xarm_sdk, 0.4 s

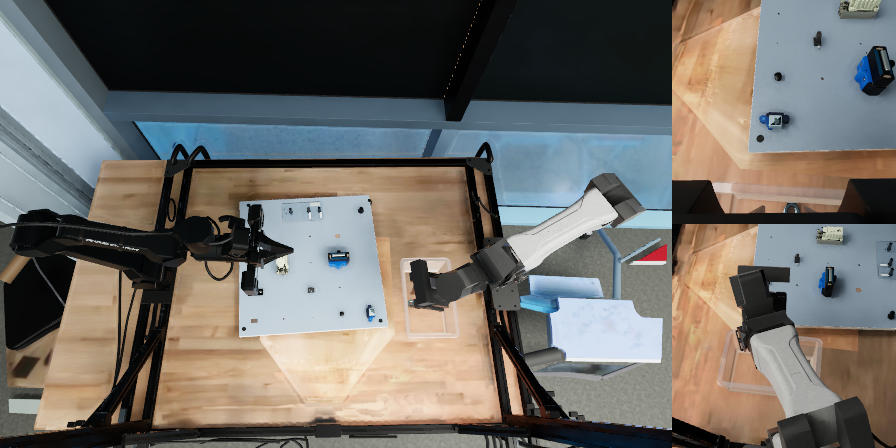R 247 87 102, 67 6 -74, 8 -100 0, 31. Camera 458 304 1078, -1 -39 -92, -100 0 1
arm.set_servo_cartesian([246.9, 87.0, 102.0, -179.8, -42.2, 4.6])
arm.set_gripper_position(354)

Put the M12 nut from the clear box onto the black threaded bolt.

arm.set_servo_cartesian([232.3, 76.7, 88.6, -180.9, -42.3, -4.2])
arm.set_gripper_position(355)
